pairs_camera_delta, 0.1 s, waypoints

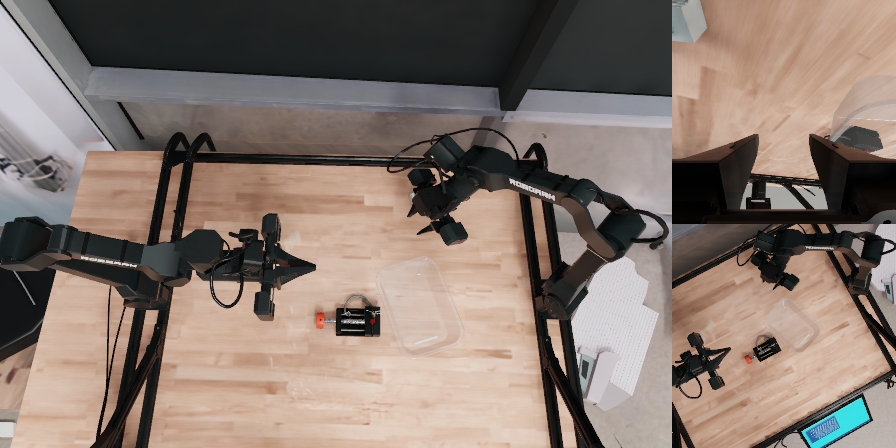R 185 -2 1119, -53 53 66, 40 85 -35, 44. Camera 1124, 1 -39 -92

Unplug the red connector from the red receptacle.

position x=-8 y=+24 z=-14 rotation rx=-0.6 ry=-1.3 rz=-0.1 grip=-1
